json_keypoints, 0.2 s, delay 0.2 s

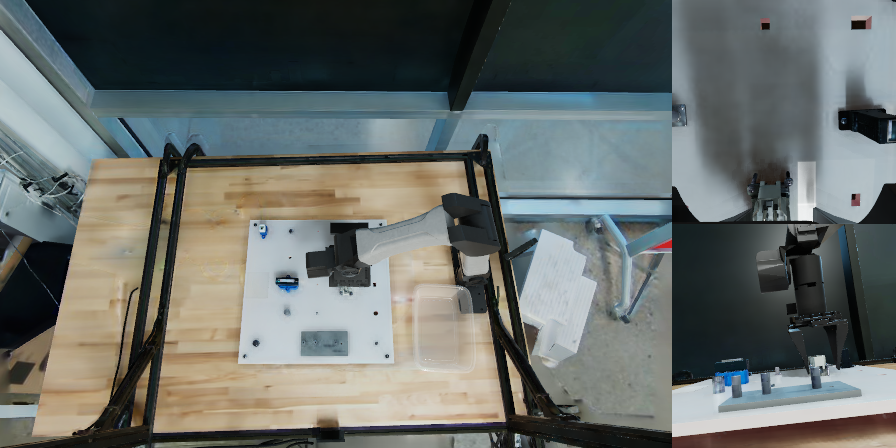R 319 23 47, -4 -20 -98, -100 4 4, 50. Camera 365 279 1094, -1 -38 -93, -100 3 0
{"arm": {"points": [324.9, 46.8, 164.9, 354.5, 21.1, 46.2, 284.5, 23.9, 48.8]}}

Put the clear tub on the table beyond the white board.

{"arm": {"points": [306.3, 48.7, 239.9, 348.3, 38.1, 122.7, 284.0, 11.3, 122.8]}}
